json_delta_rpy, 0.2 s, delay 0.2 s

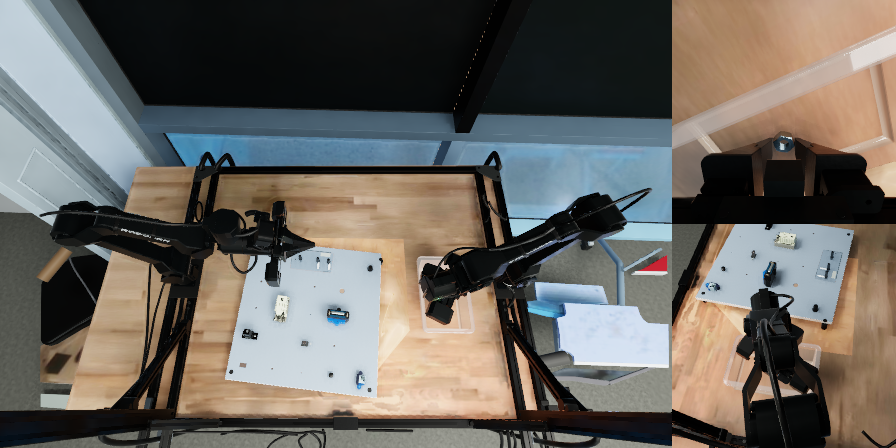R 196 46 15, 14 -6 -99, 41 91 0, 21. Camera 469 334 1036, 1 -44 -90, -100 -2 -1

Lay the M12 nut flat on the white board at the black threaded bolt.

{"arm": {"position": {"x": 1.4, "y": 0.8, "z": 32.6}, "rotation": {"roll": -0.1, "pitch": 0.3, "yaw": 0.0}, "grip": 0.00}}
